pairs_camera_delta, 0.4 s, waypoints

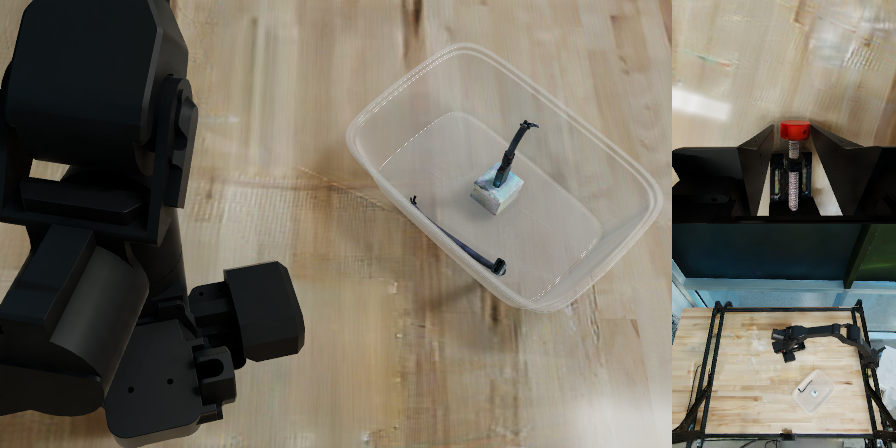R -120 114 534, -6 70 71, -96 17 -24, 42. Camera 556, 1 -47 -88

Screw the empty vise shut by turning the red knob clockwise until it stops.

position x=-4 y=+1 z=+0 rotation rx=+6.2 ry=+20.1 rz=-10.6 grip=-1
